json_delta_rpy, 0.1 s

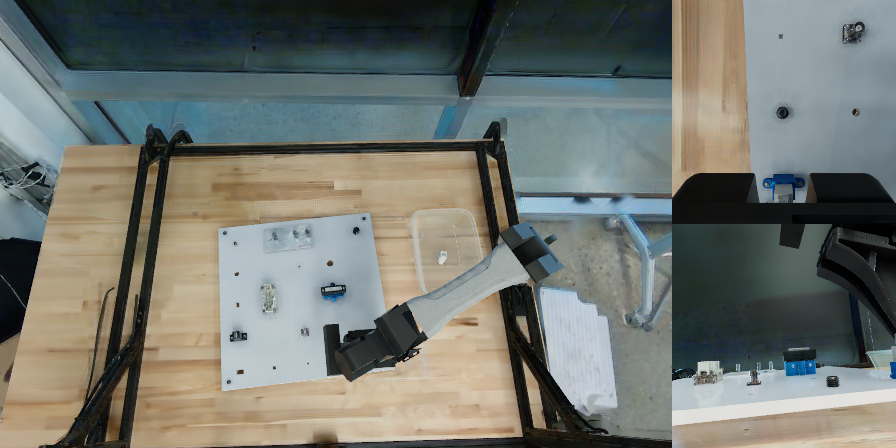R 345 184 74, 22 2 -97, 7 -100 -1, 7. Camera 456 289 1058, -2 -38 -92, -100 2 2

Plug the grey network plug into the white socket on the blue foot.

{"arm": {"position": {"x": 0.3, "y": -2.0, "z": 1.9}, "rotation": {"roll": -0.3, "pitch": -0.1, "yaw": -0.1}, "grip": 0.46}}
